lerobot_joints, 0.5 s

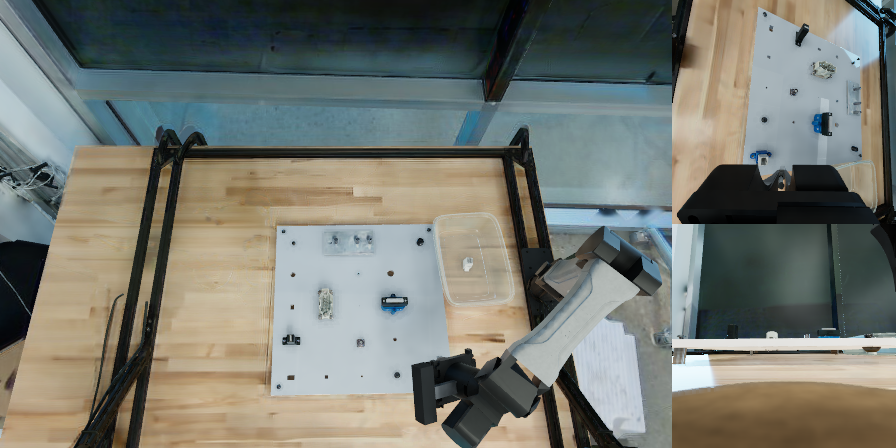R joints 46 103 81 -63 32 35, 267 174 114, 43 -32 -84, 7 -92 38, 7. Camera 485 283 1040, -1 -40 -92, -100 0 1
{"j1.pos": 45.7, "j2.pos": 102.6, "j3.pos": 80.6, "j4.pos": -62.9, "j5.pos": 32.2, "j6.pos": 34.7, "grip.pos": 9}

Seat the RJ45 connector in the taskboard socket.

{"j1.pos": 46.7, "j2.pos": 104.0, "j3.pos": 81.2, "j4.pos": -60.4, "j5.pos": 30.9, "j6.pos": 35.7, "grip.pos": 0}
